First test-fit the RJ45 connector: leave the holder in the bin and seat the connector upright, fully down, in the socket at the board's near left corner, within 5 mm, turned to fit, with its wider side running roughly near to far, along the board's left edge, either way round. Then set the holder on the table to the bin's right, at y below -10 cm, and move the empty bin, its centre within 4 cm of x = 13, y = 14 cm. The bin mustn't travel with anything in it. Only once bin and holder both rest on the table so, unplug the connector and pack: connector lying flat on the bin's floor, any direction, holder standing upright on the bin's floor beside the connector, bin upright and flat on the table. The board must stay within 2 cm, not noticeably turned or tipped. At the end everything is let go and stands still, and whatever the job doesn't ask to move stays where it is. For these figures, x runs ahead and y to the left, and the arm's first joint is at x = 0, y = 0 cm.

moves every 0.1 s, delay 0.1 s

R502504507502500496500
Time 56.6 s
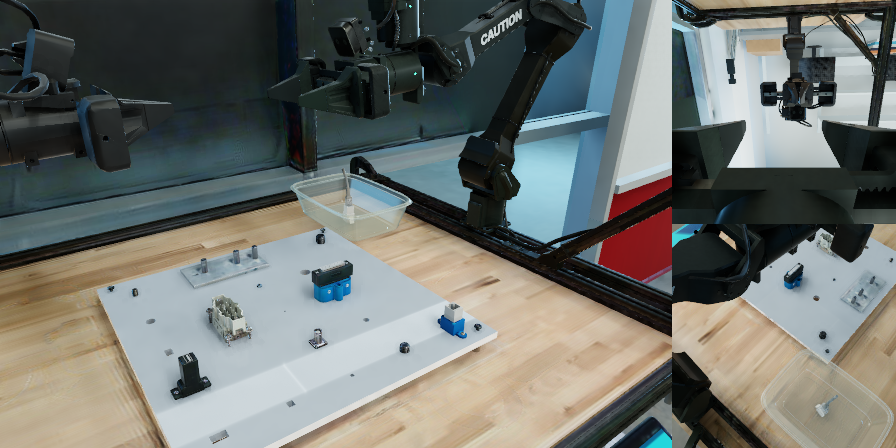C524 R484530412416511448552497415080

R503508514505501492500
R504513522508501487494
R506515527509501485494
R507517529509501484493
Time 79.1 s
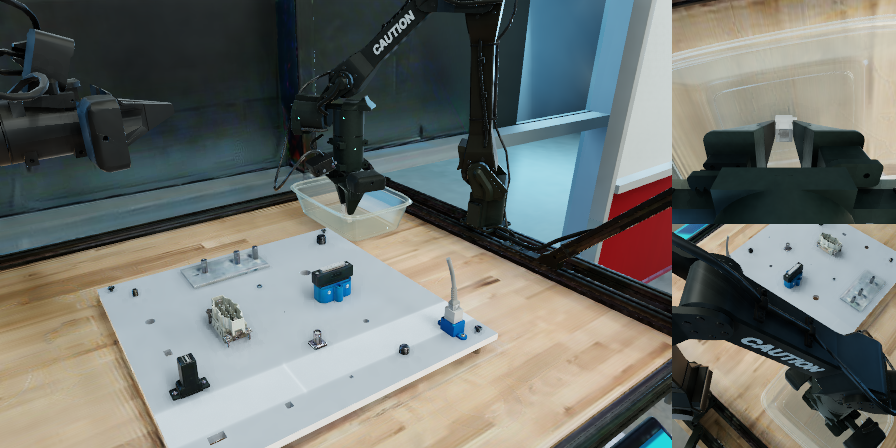C524 R507597483501600500542500409018

R500500500500500500483
R500501500500500500483
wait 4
R499492501
R499484502
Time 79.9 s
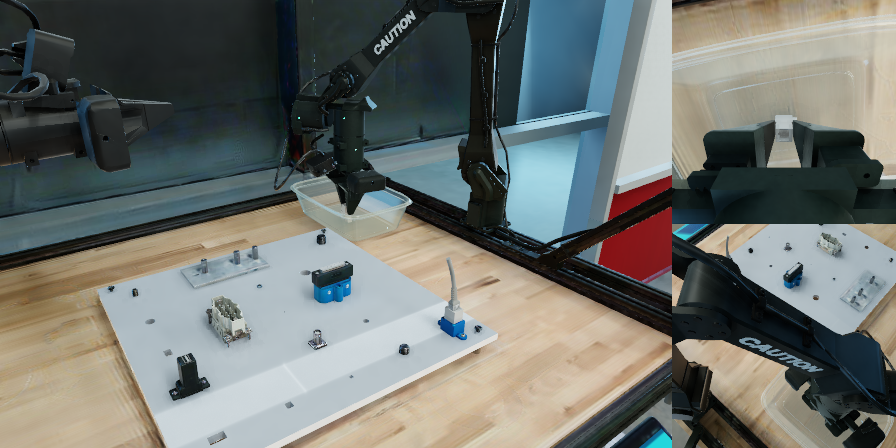C524 R507596483500600501542501409018

R496470504
R497461504500500501490
R490459514500498502490
R484463522499497501490
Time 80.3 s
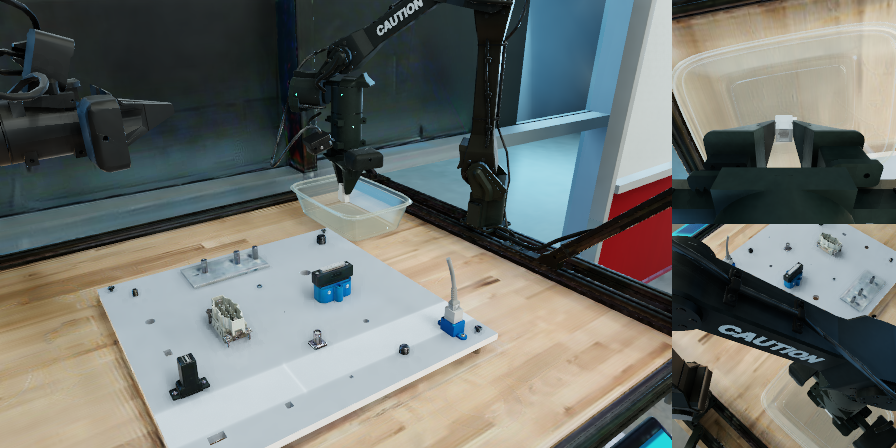C524 R505583486500600500542500409018

R478477528500496501490
R478490530501496500490
R478497529501496499490
R478497530501496499490
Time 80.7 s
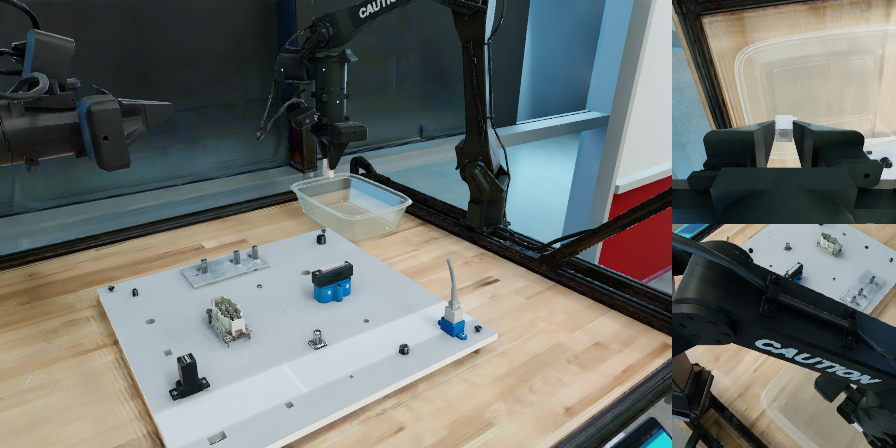C524 R496577497499600500547500412018

R478498530501496500490
R478498530501496500490
R478503529501495500490
R479507529501496499490
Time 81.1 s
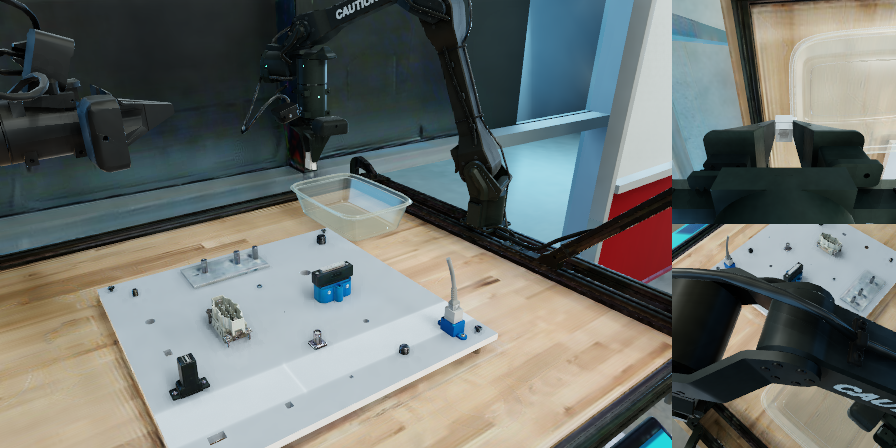C524 R487578509500600500553500415018

R482508525501496499490
R489517515
R495526506
R498528502
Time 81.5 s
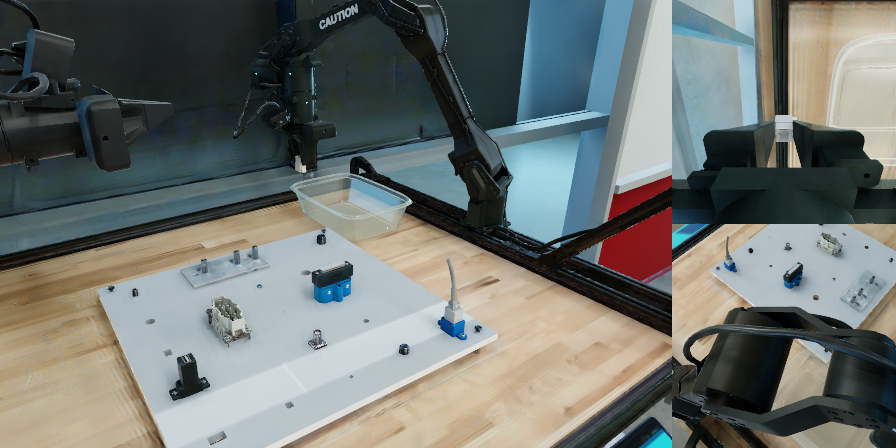C524 R483585516501600500556500417018

R498520502
R499516501
R499514501
R499511500
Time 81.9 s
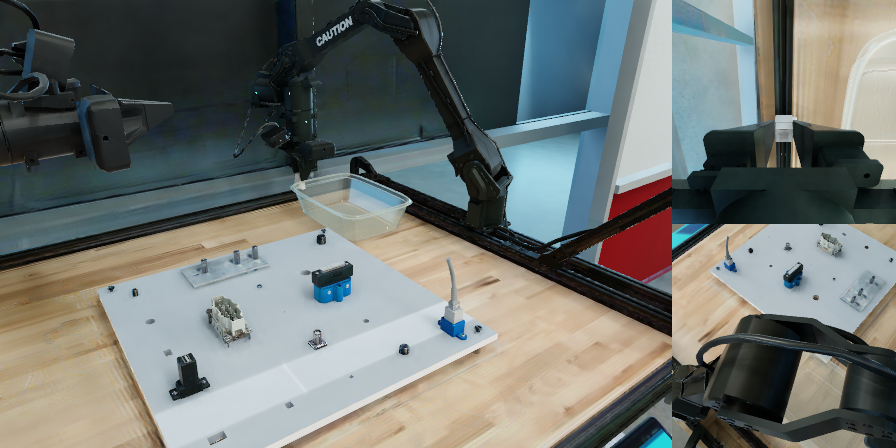C524 R482593516501600501556500417018

R500508500
R500508500
R501509500
R501511499
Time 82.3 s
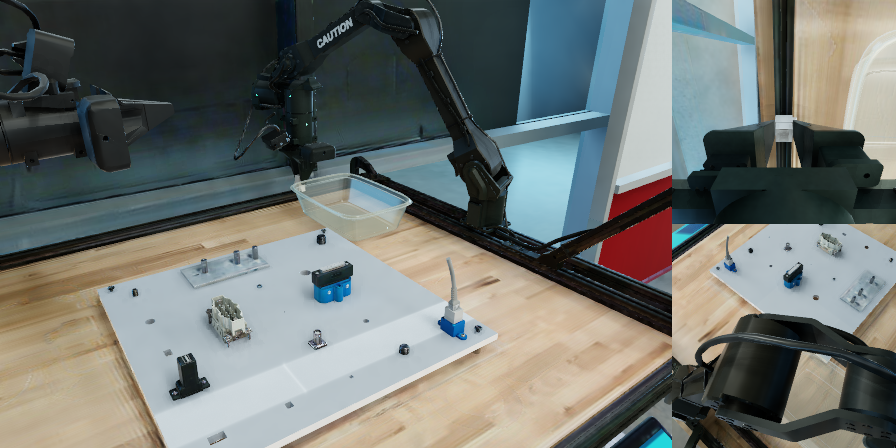C524 R483593516500600501556501417018

R501513499
R501513500
R501511500
R500507501499500500516
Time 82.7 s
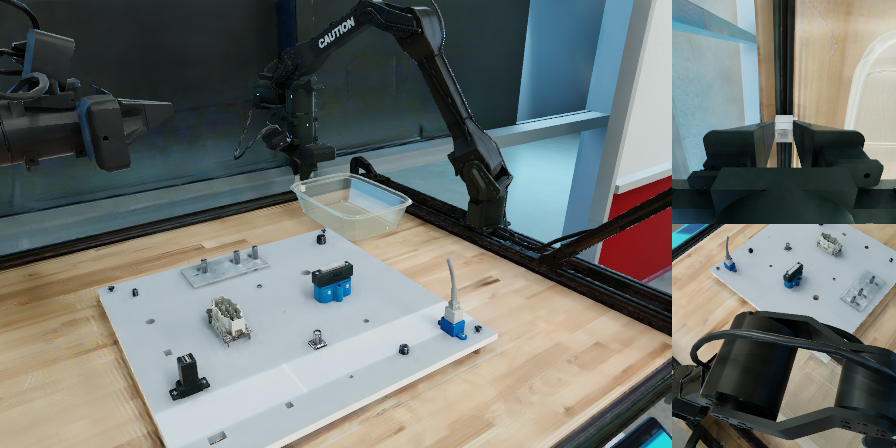C524 R482593516498600502556503417018

R501506500499500499516
R500500500500500500513
R500500500500500500500
hold
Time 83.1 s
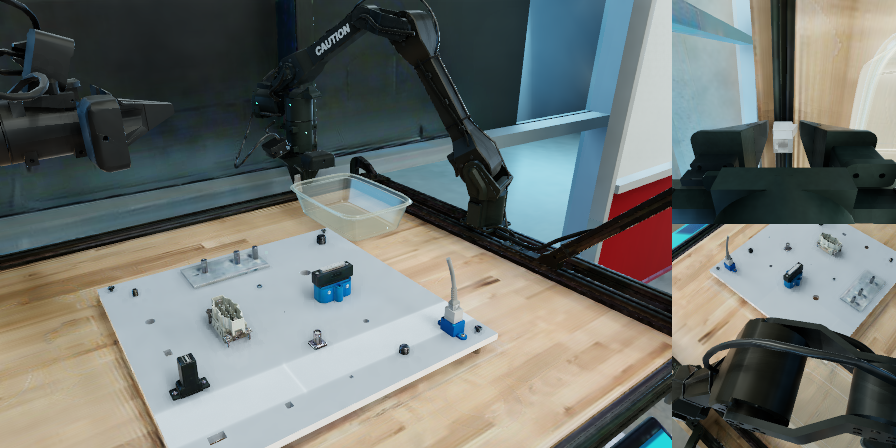C524 R483595516500600501556501417032

R502506499
hold
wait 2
R499495500
R499492500502500500500
